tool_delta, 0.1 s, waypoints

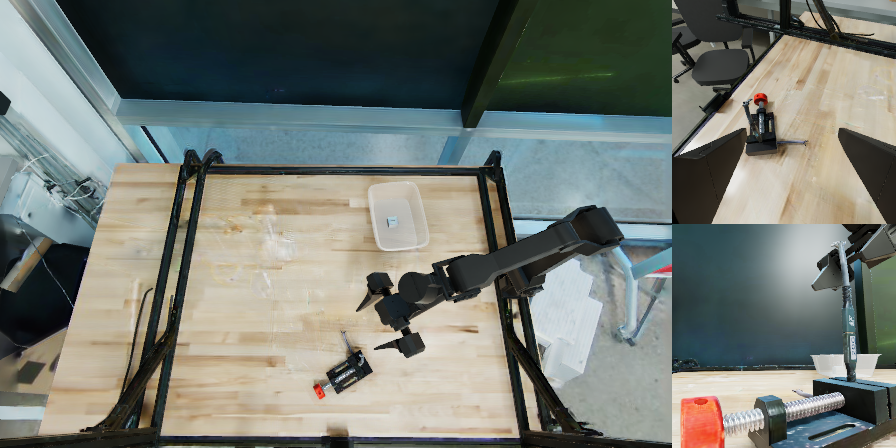R 80 888 167, -71 62 -32, -40 1 92, 86. Camera 1051, 1 90 43, 100 -1 0

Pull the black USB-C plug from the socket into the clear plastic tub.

R464449532515502488500
